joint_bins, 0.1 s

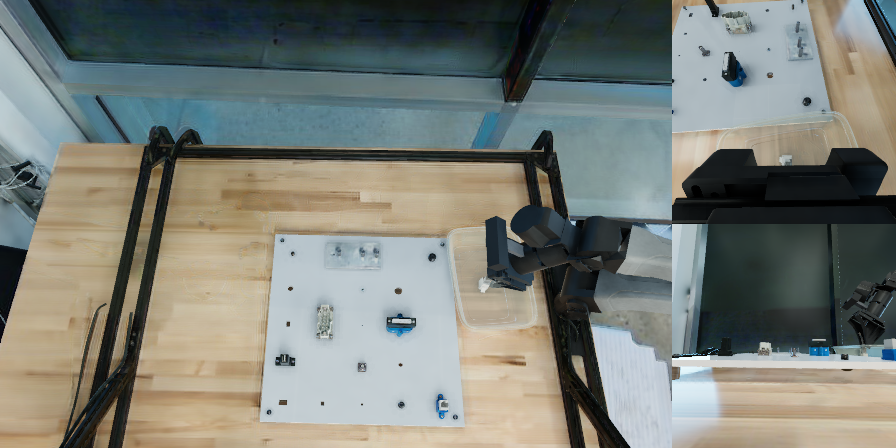R joints -23 40 27 -44 -11 -15, 161 -45 64, 56 -3 -83, -7 -100 -1, 33. Camera 484 285 1009, 0 -42 -91, -100 -2 1

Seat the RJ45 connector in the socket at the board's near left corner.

130 129 127 129 129 130 116
